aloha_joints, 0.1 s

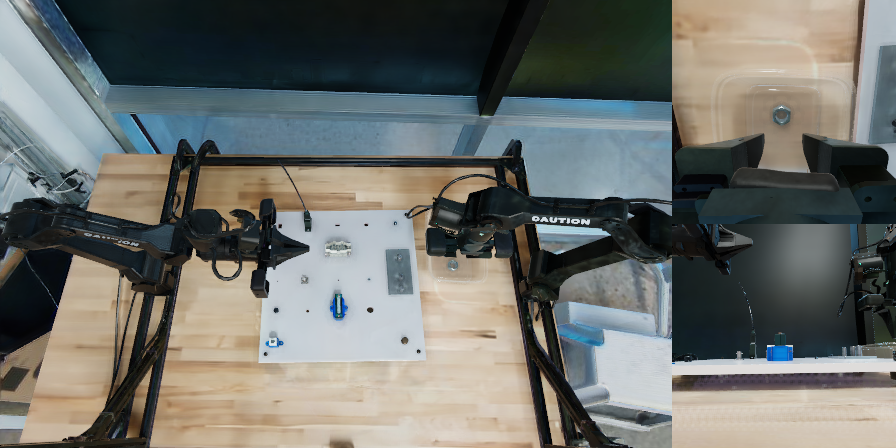R joints -19 73 47 -62 1 73, 186 -66 84, 1 -1 -100, 100 -4 1, 36. Camera 474 299 1033, 1 -43 -90, -100 0 -1
[-0.338, 1.268, 0.826, -1.090, 0.011, 1.270, 0.46]

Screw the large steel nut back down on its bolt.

[-0.328, 1.284, 0.821, -1.085, 0.016, 1.288, 0.47]
